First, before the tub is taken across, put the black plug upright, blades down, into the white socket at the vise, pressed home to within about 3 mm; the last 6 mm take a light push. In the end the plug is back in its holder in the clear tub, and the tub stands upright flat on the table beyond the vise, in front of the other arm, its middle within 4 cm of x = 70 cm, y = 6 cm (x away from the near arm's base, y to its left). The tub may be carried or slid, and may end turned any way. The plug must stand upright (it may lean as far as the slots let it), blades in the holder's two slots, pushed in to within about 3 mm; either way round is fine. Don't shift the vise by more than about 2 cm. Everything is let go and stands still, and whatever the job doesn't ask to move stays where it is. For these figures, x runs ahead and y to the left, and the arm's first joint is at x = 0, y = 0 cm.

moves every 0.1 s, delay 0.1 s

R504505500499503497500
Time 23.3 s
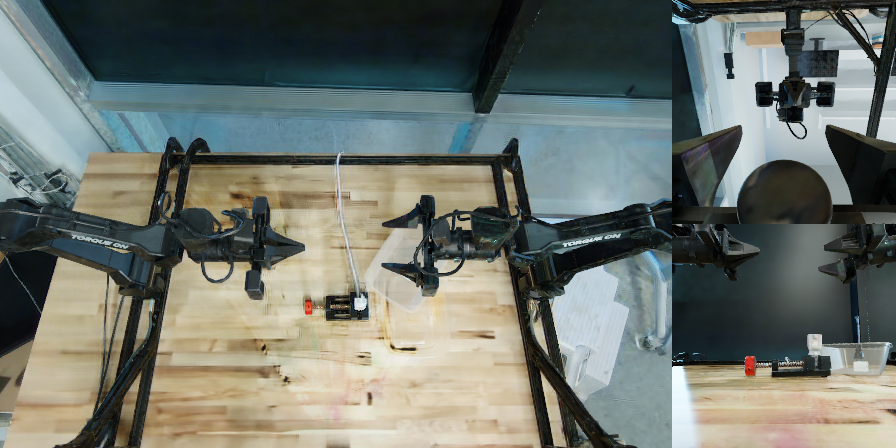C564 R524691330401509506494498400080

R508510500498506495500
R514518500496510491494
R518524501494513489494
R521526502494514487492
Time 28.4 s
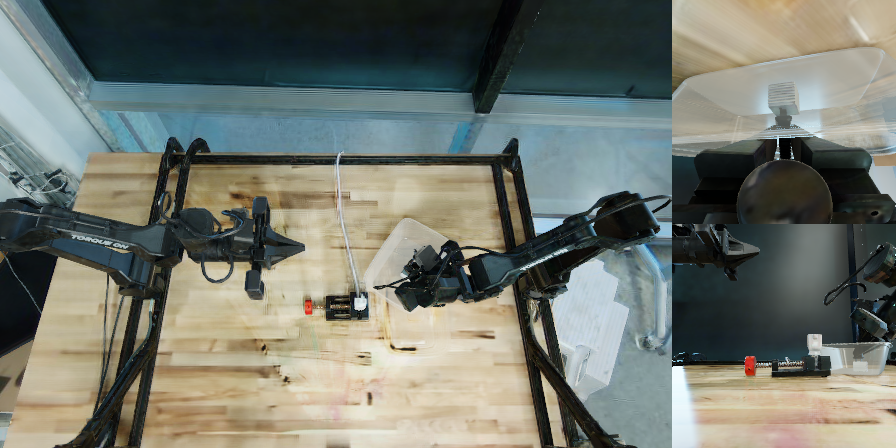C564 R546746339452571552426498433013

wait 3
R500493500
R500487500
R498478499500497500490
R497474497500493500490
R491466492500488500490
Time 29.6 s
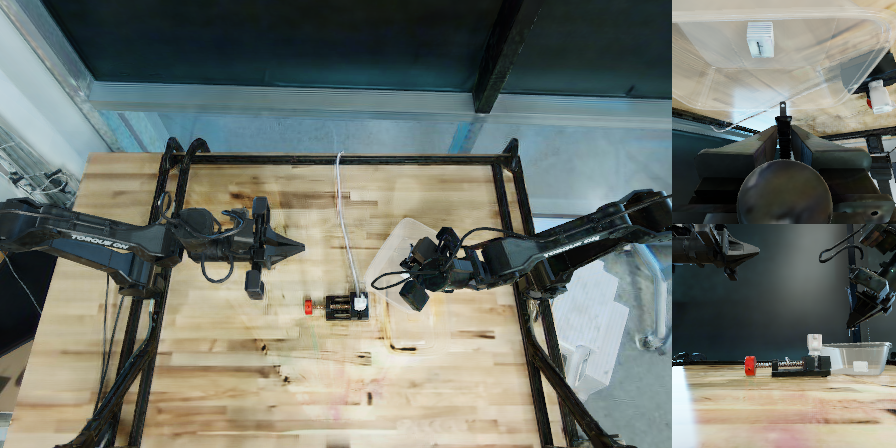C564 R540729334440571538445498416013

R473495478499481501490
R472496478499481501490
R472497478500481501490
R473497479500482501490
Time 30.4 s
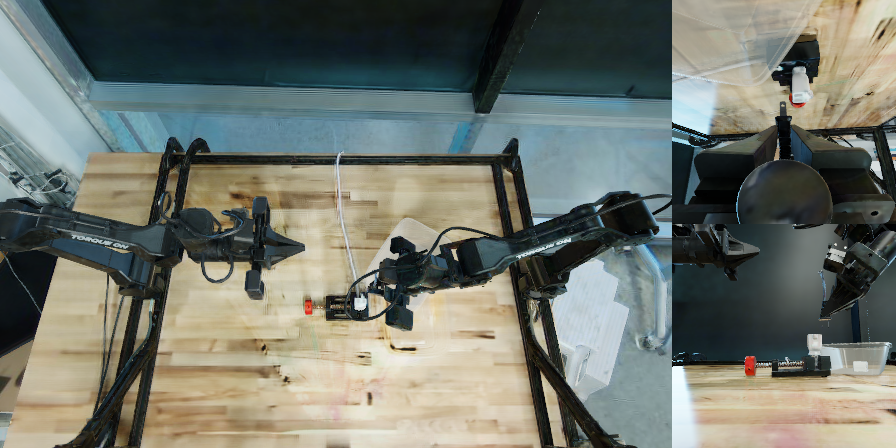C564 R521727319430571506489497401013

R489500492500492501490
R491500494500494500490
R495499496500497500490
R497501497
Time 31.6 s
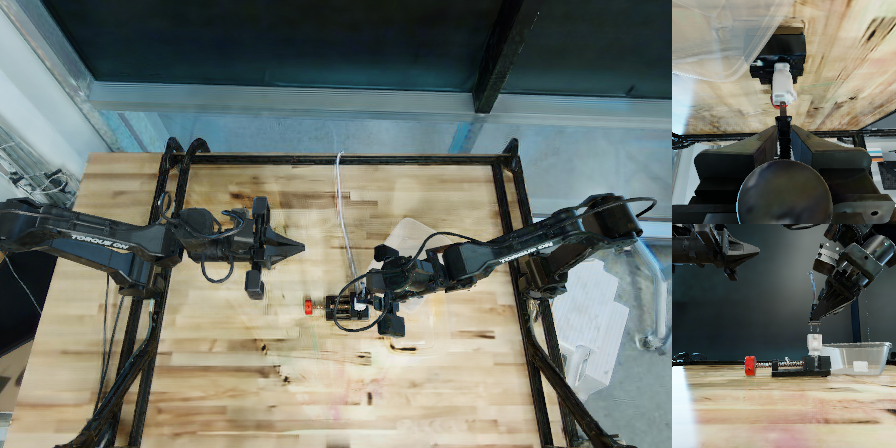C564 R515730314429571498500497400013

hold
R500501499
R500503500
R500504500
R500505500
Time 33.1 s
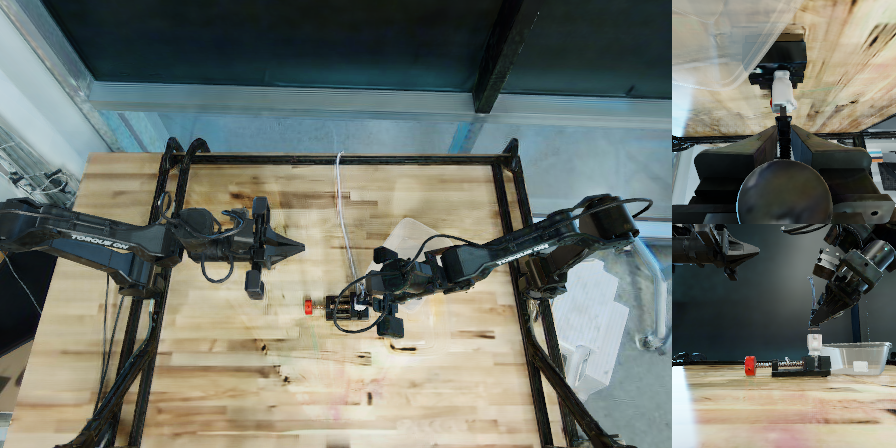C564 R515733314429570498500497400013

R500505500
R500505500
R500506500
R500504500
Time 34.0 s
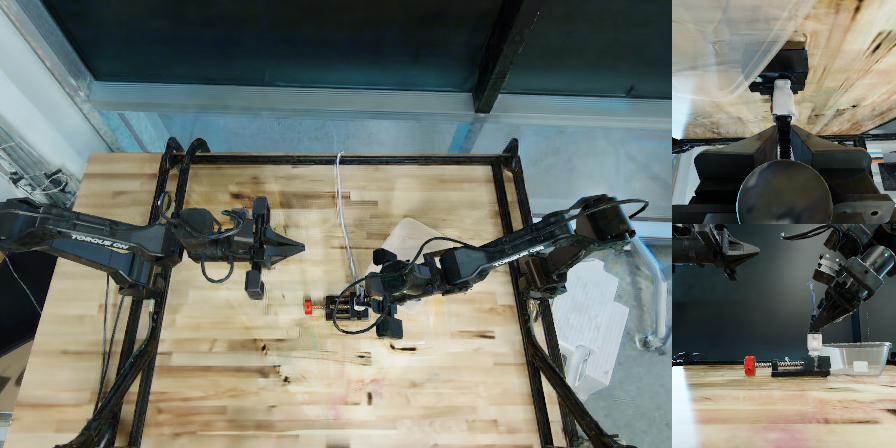C564 R515735314429571498500497400013

R500480501
R500477501
R508484506500505500490
R515491512500511500490
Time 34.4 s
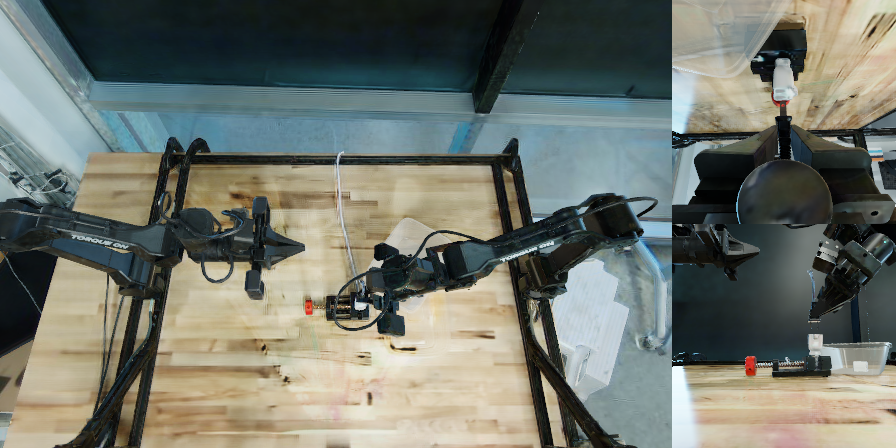C564 R516728315429571499499497400013

R521498517499516500490
R524502519499518500490
R525503520499519500490
R525503520500519500490
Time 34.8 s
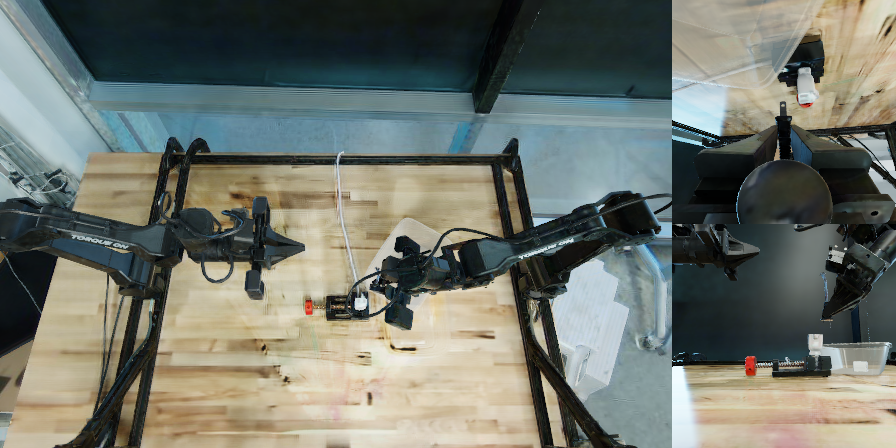C564 R524727321431571513477496403013

R525503520500519500490
R525503520500519500490
R525503520499519500490
R525503520499519500490
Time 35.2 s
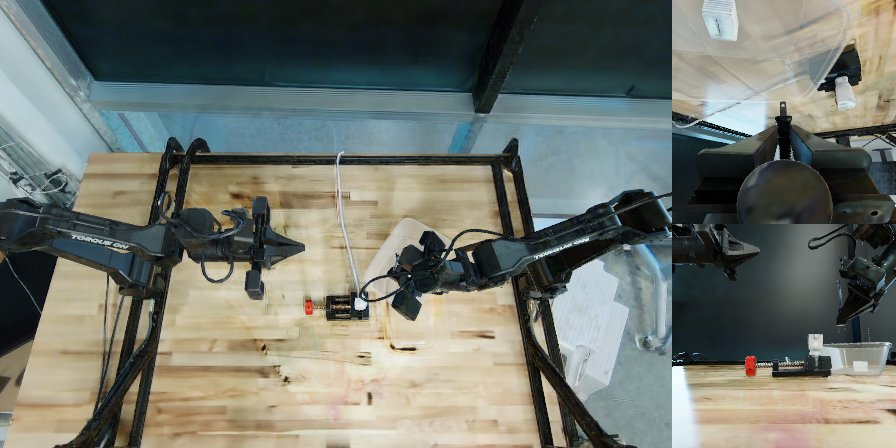C564 R534728329437571531453497412013

R523507518500519500490
R521510517500519500490
R515516512500513500490
R510519508500508500490
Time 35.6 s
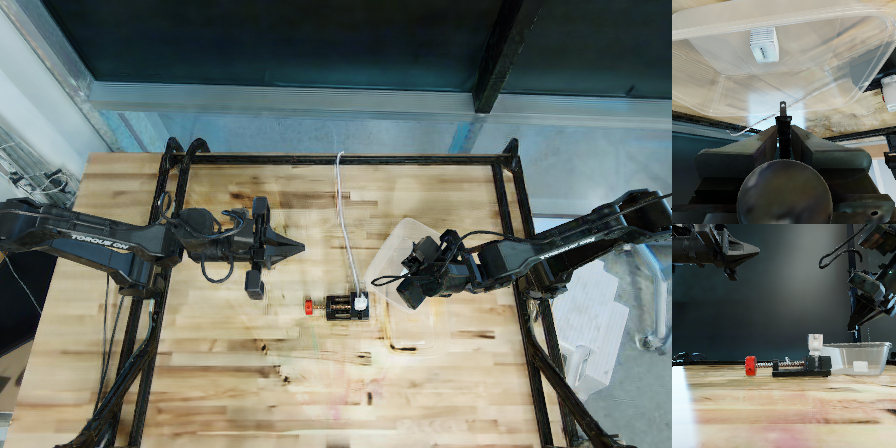C564 R543731336447571546432497427013

R506518504500504500490
R504514504500503500490
R503511503500503500490
R502507501
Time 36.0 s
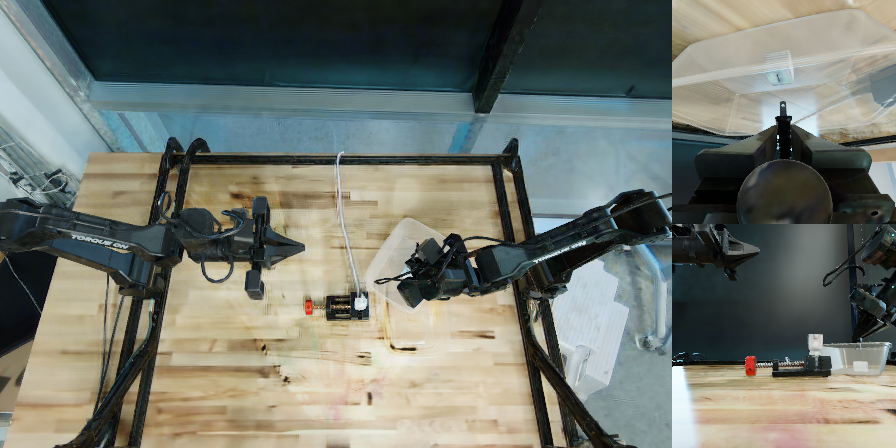C564 R545738338451571550427497431013

R501506501
R500506500
R500506500
R501506500
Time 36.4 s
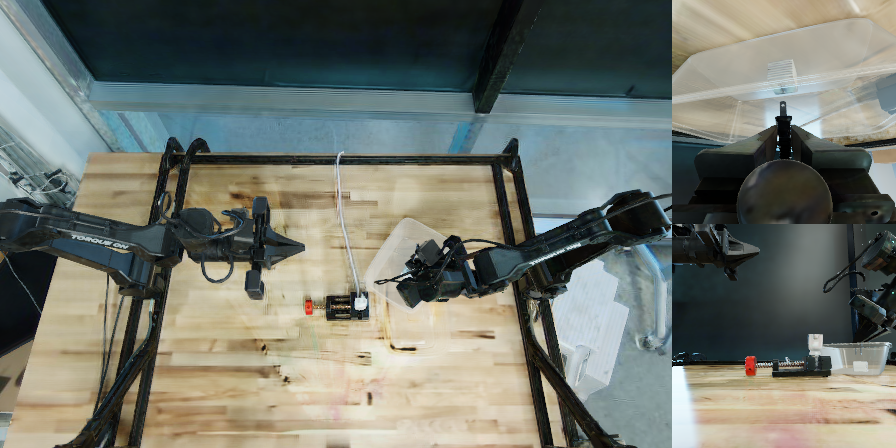C564 R546740339451571550426497433013

R501506500
R501506500
R500503500
hold
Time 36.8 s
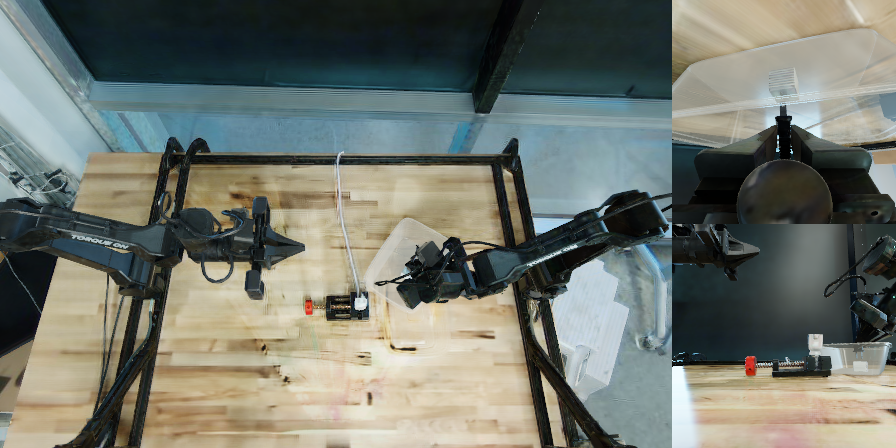C564 R546743339451571550426497433013

hold
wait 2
R500503500
R500505499
R499504499
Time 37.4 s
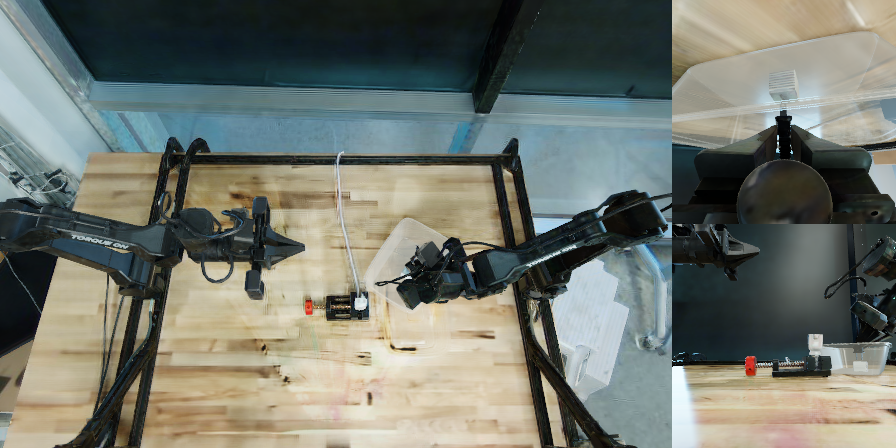C564 R546743339451571550426497433013

R499504500
R500505500
R500506500
R500506500
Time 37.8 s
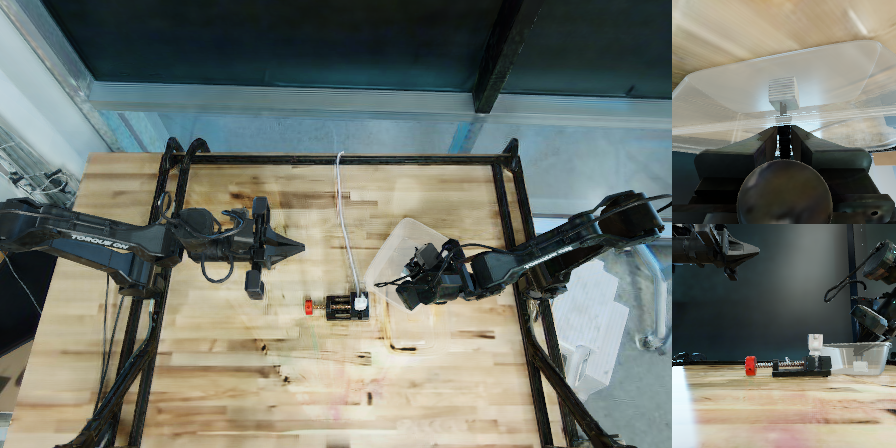C564 R546745339451571550426497433013

R500504500
hold
hold
hold
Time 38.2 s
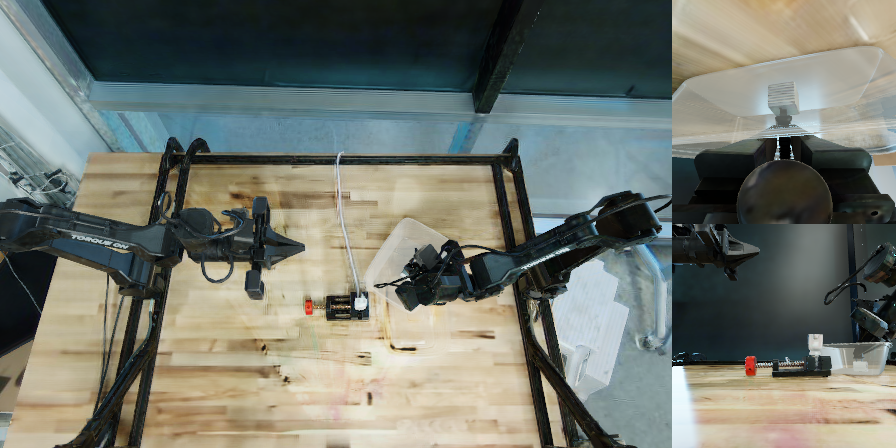C564 R546746339451571550426497433013

hold
R500501500500500500524
R500500500500501500524
R500500500500500500520
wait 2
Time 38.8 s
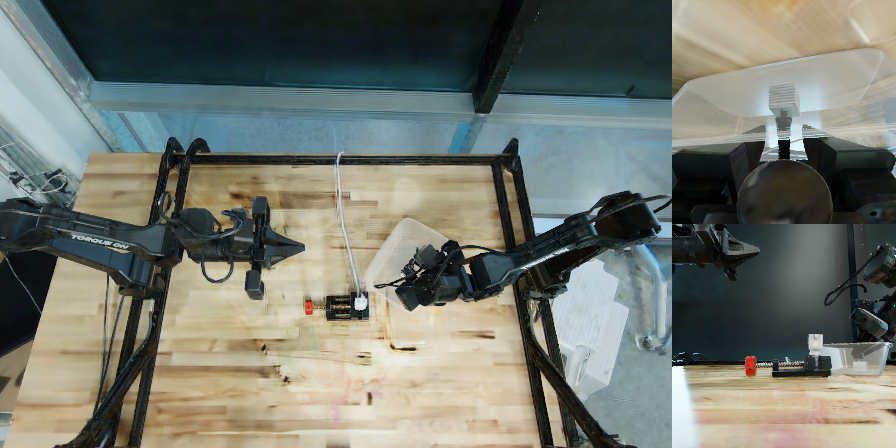C564 R546747339451571551426497433035

hold
hold
R504492496500500500505
R508483492500500500505
R506474486501499498508
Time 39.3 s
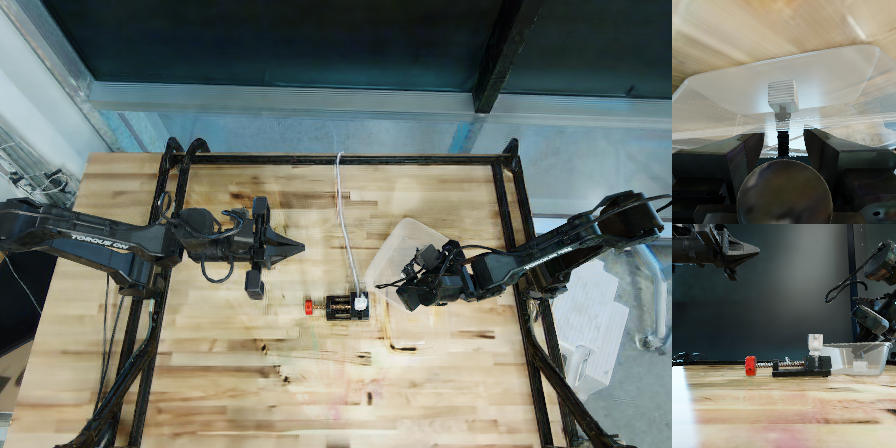C564 R547745338451571550426497432039

R505472482503498496506
R499478483507495491500
R494487486509494488500
R489492488510493486500
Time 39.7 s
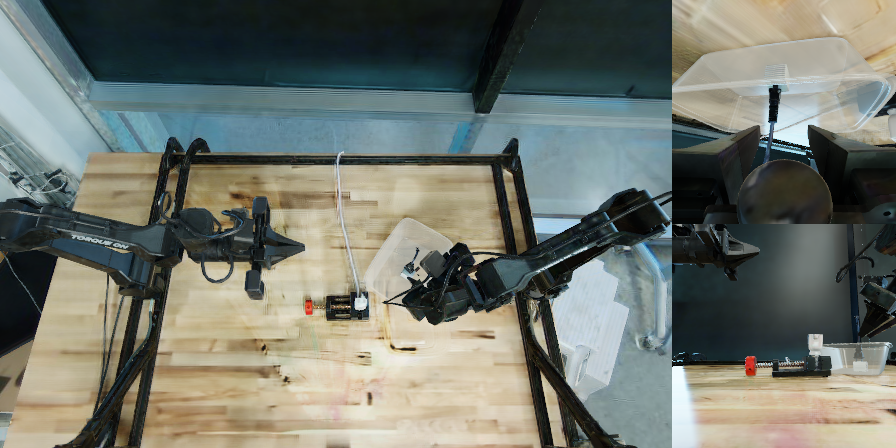C564 R548735331455572553429508430045

R488493487510494486500
R487493486511493486500
R487493486511493486500
R486495487510493486500
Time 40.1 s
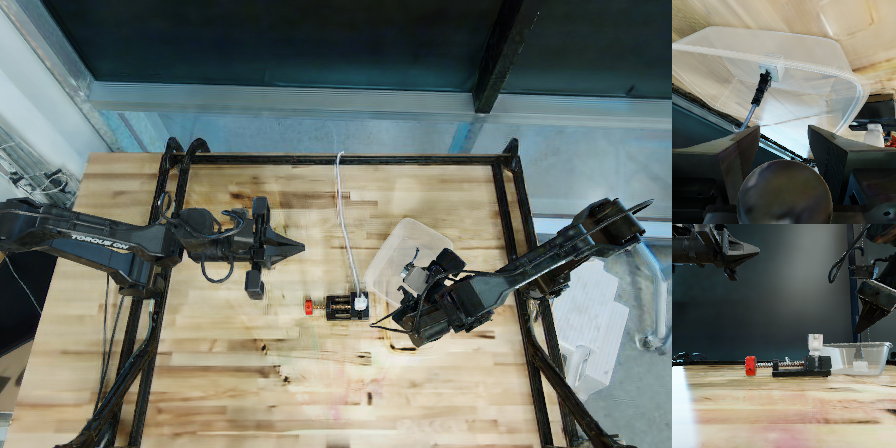C564 R543733326464572560440531426045

R486496487510494487500
R484501487506496492500
R483505488503498497500
R485506490
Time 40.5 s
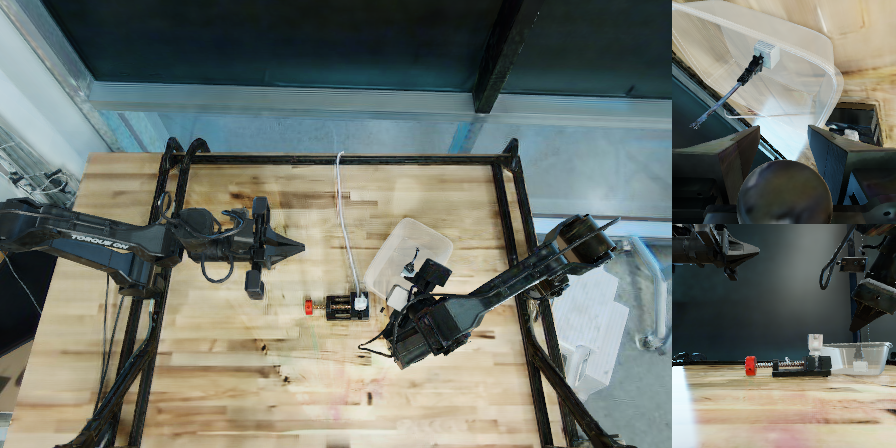C564 R537732321470570565452548427045

R488505492
R491503494
R493503495
R493503496
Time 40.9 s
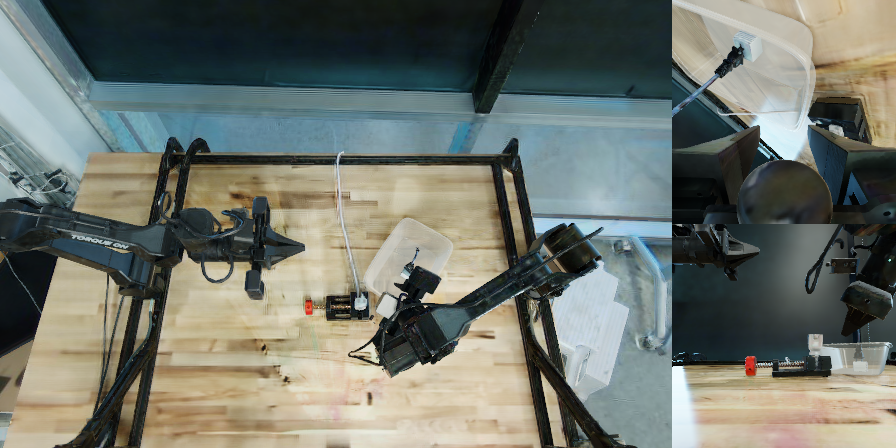C564 R533734318470570565452548427045

R494503497
R495503497
R496503498
R495503497
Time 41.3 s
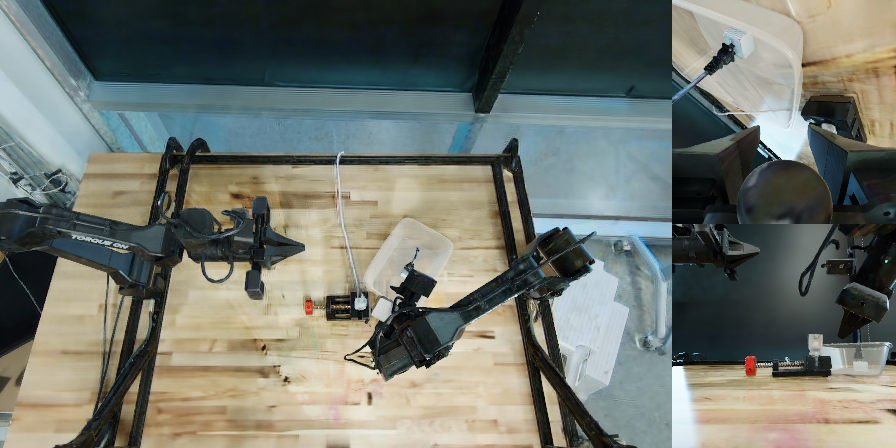C564 R531736317471570565452548427045

R495502497
R497501498
hold
hold
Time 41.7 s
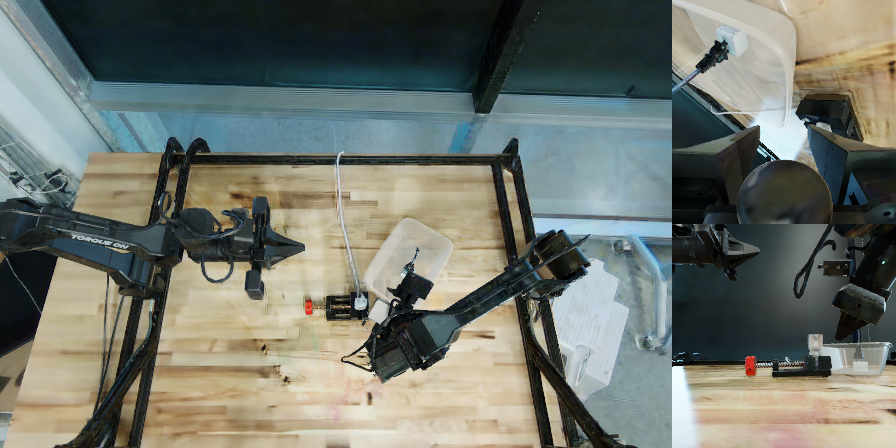C564 R529736316470570565452548427045

hold
R502507503
R503513505
R503510504
R502508504500500499492
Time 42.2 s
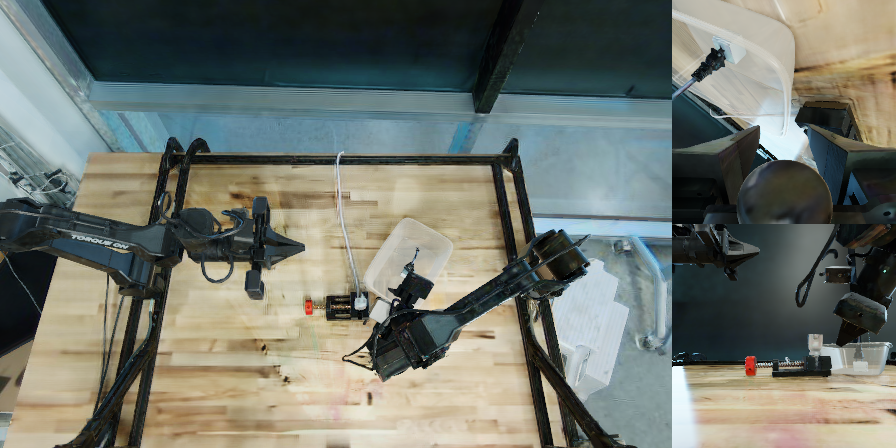C564 R530739317470570565451548427045

R503509504500500499492
R503510504500499499495
R502509503
R502507502500500500488
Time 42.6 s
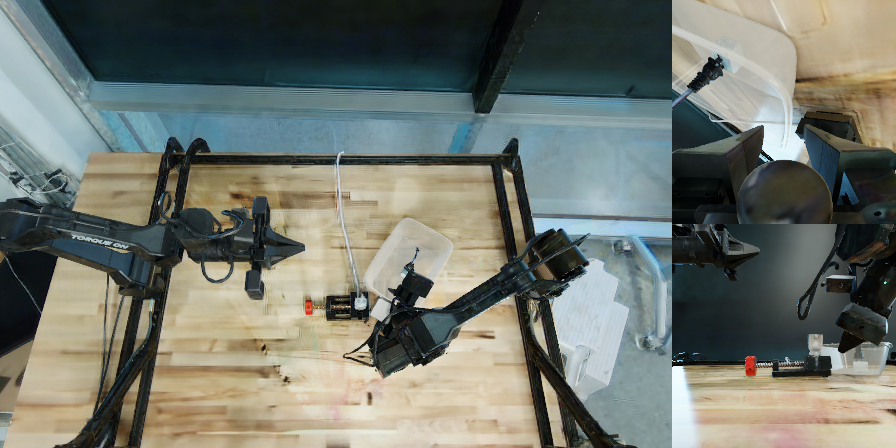C564 R531743319471570565452548427038

R502505502500501500488
R502506503500500500493
R501506503
R501505503
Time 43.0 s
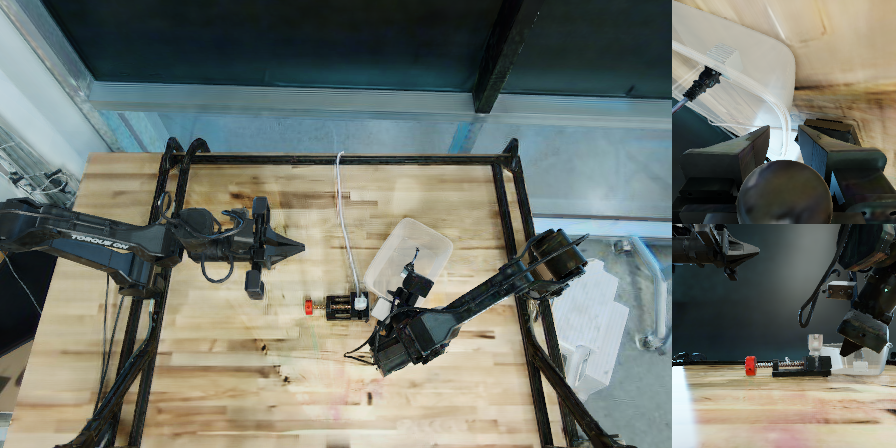C564 R532745320471570565452548427027

R501502502500500500473
R501501501500501500473
R501500500500500500485
hold
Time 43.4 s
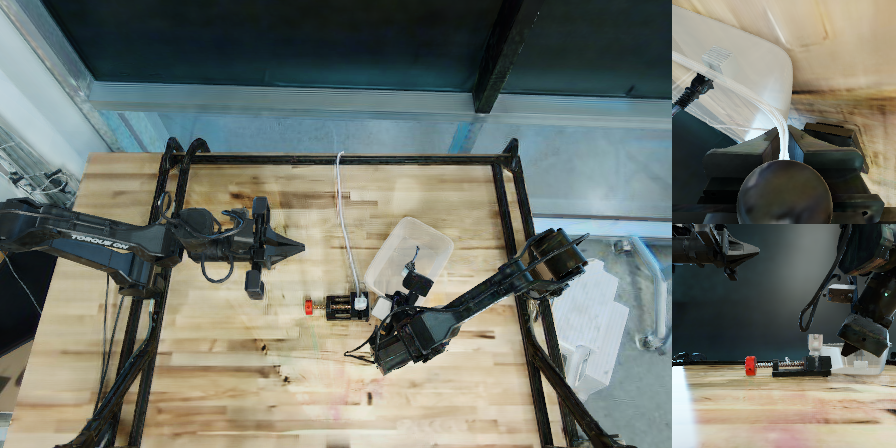C564 R532746320471570565452548427005

hold
hold
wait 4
R500493500
R500486500
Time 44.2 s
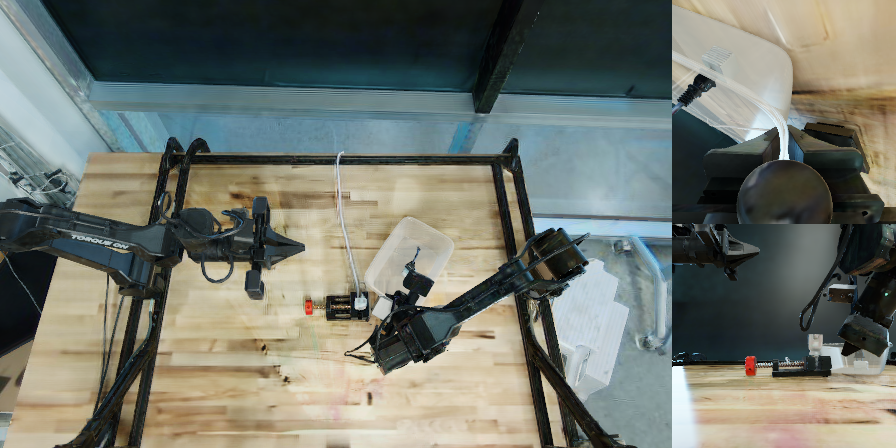C564 R532746320470570565452548426005

R500474500
R500466500
R500460500
R501459501
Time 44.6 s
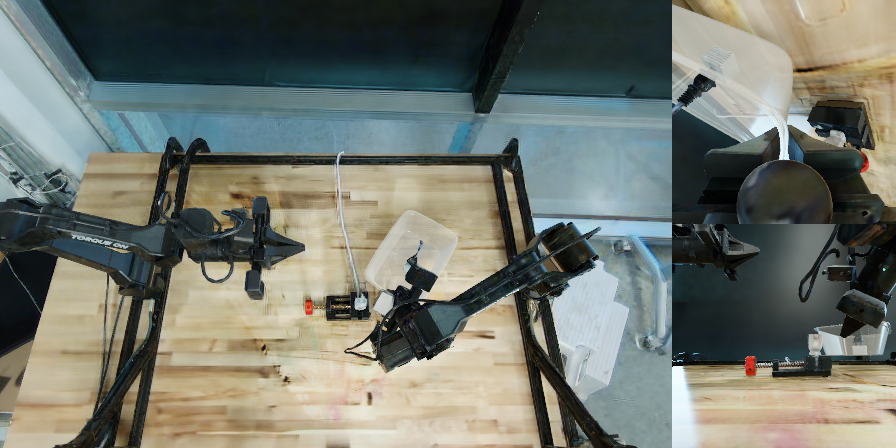C564 R532735320470570565452548426005

R501468501
R500477500
R500489499
R500496500
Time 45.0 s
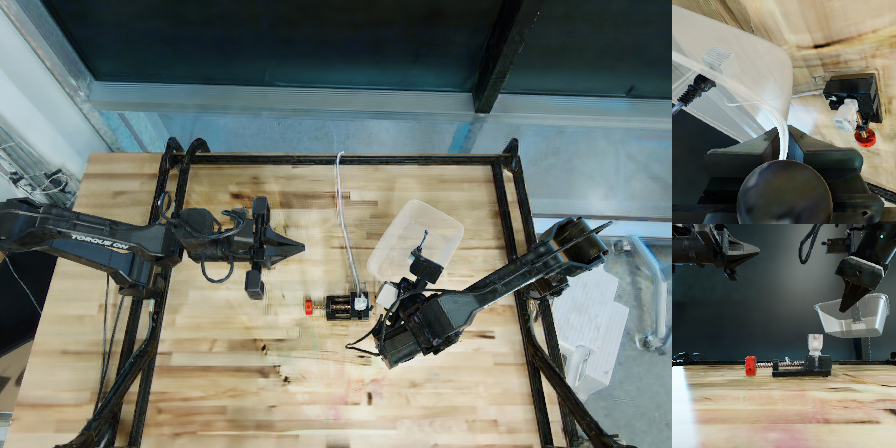C564 R532723320470570565452548426005

hold
hold
R495500497500498500496
R490499494500495500496
R483499489500490500496
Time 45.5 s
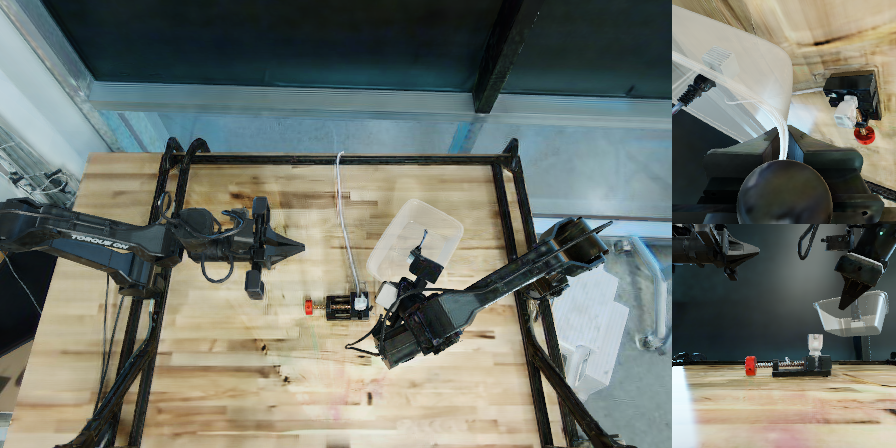C564 R531723320469570564453548426005

R479500485500487500496
R474499481500484500496
R471499479501483500496
R469499477501481500496
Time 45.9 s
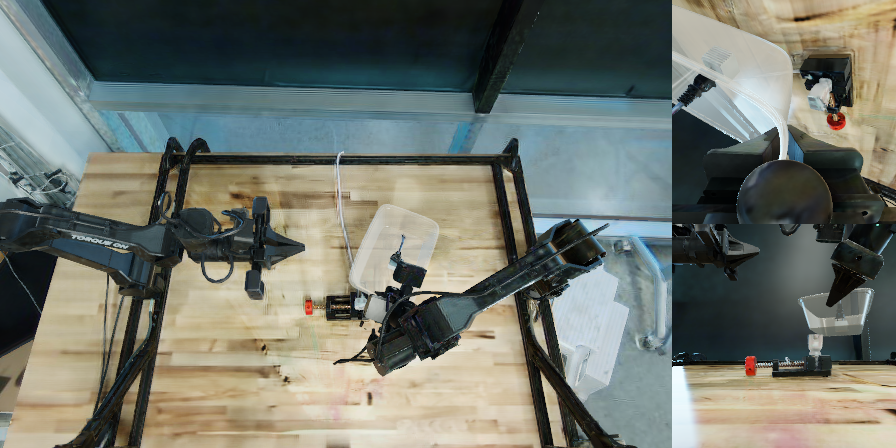C564 R522723314458570557468548418005

R468499477500481501496
R481499486500488500496
R481500486500489500496
R475500482500485500496
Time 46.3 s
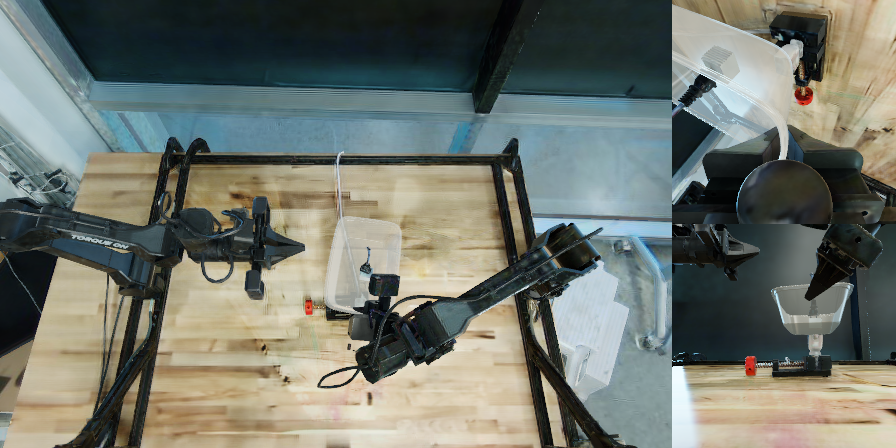C564 R512723306446570547487548413005

R480499486500488500496
R480500487500488501496
R474501484500485501496
R467502482501481501496
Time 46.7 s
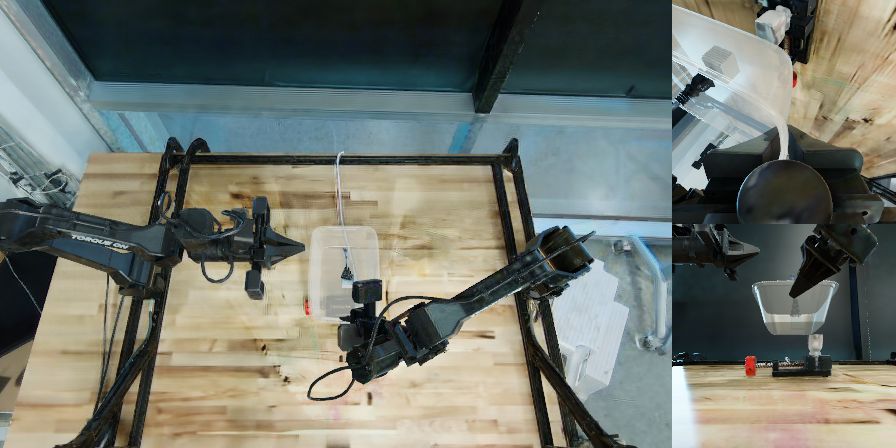C564 R504723301438570536503548412005

R468504484501481500496
R469507490500481500496
R469508492500481500496
R468509494501481501496
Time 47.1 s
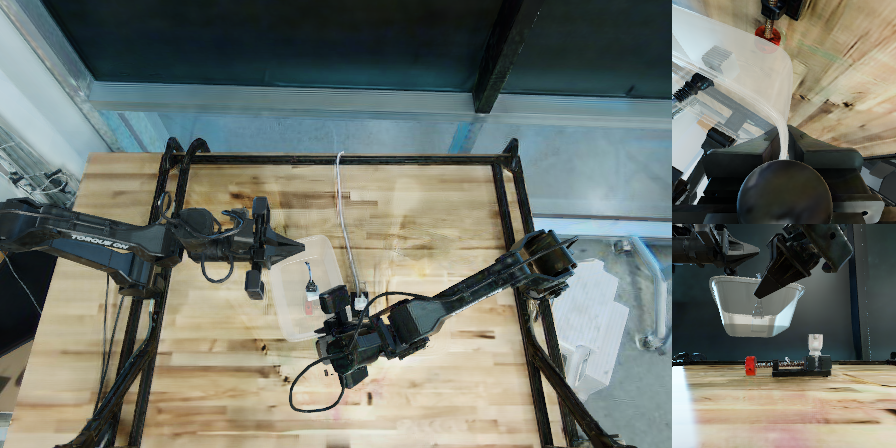C564 R491726296431570518526548416005

R468511495501481501496
R467514497501483500496
R466514498500485500496
R476509499500491500496
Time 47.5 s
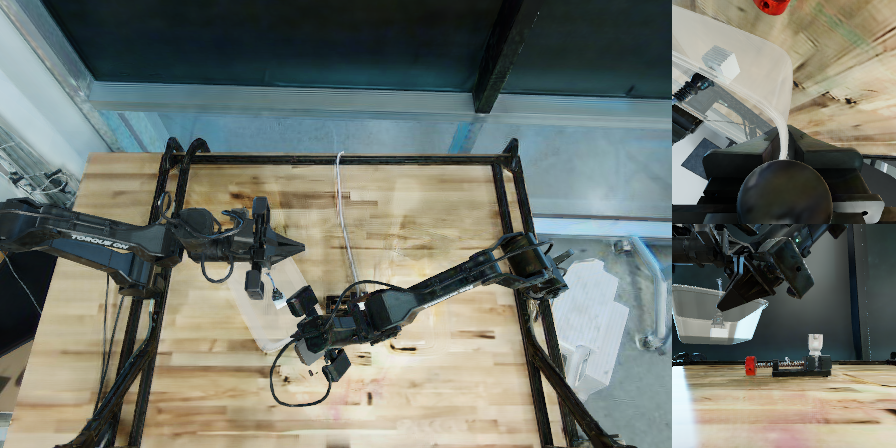C564 R478731294429570501546548425005

R477511500500494500496
R473512500500496501496
R475513502500496501496
R480512501500496500496
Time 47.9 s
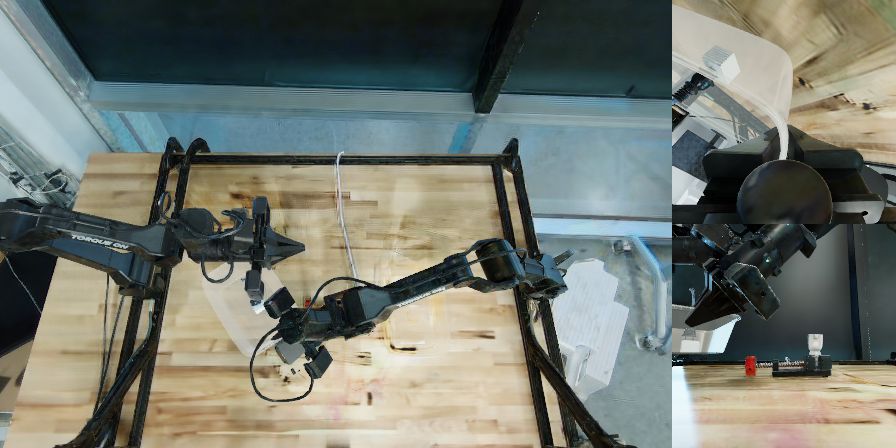C564 R468736295429570494552548429005

R484510500
R487509500500498500496
R493506500
R495505499
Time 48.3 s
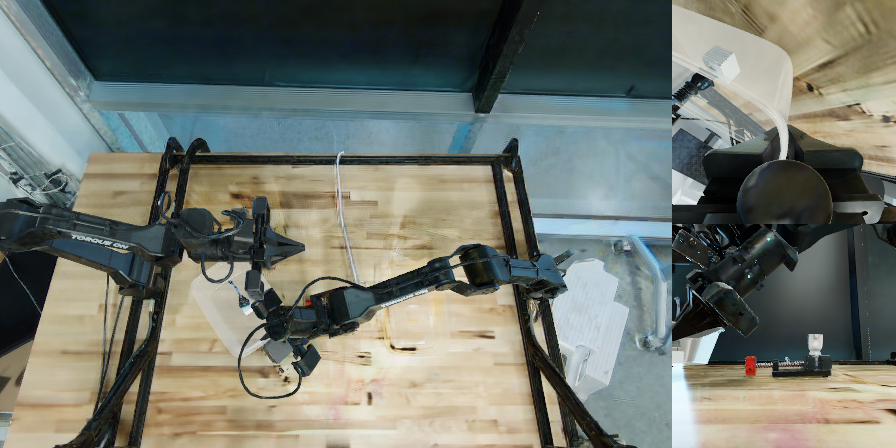C564 R463740295429570492555548431005

R495506500
R496507500
R497505500
R498504499
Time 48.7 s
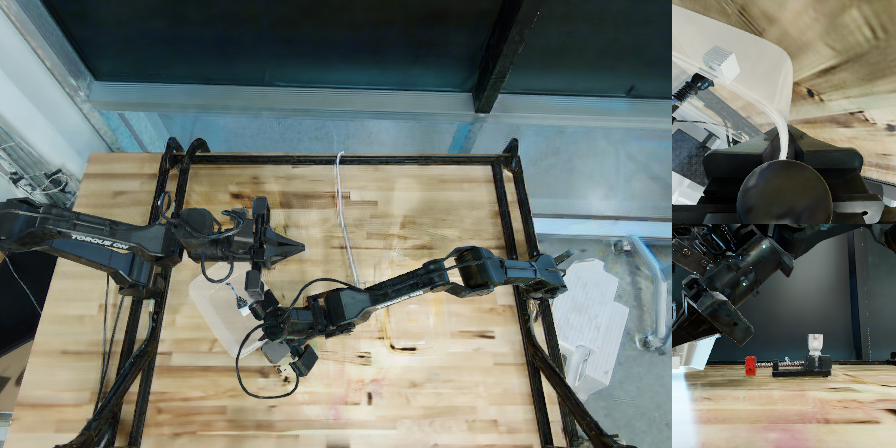C564 R461743295429570492555548432005

R498504500
R498505500
R498506499
R499504499
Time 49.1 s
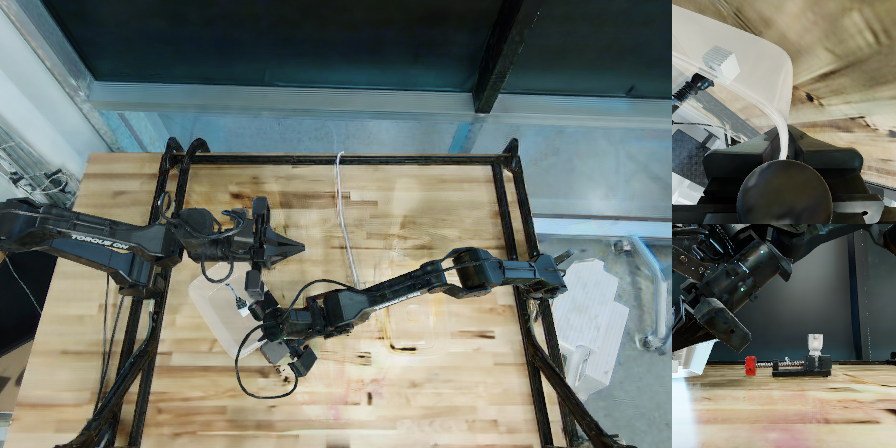C564 R461745295429570492555548431005

R499502499
hold
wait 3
R500500500500500501532
R500499501500500501532
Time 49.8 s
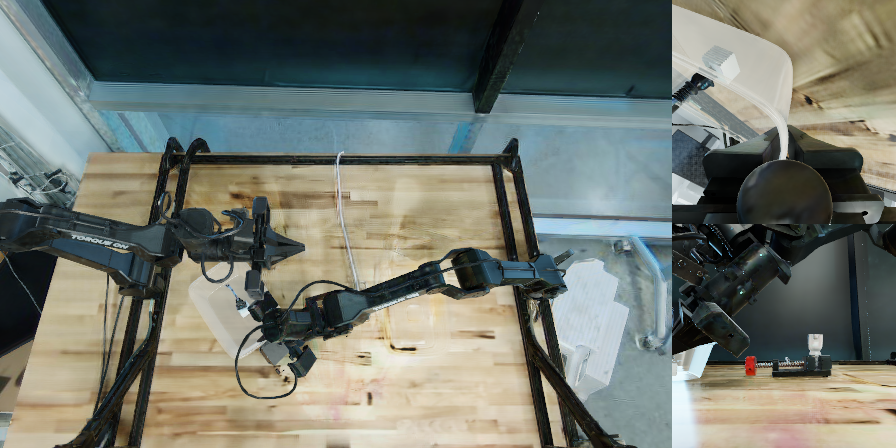C564 R460746295429570492555548431008

R500500499500500500525
R500500499500500500506
hold
R501502502
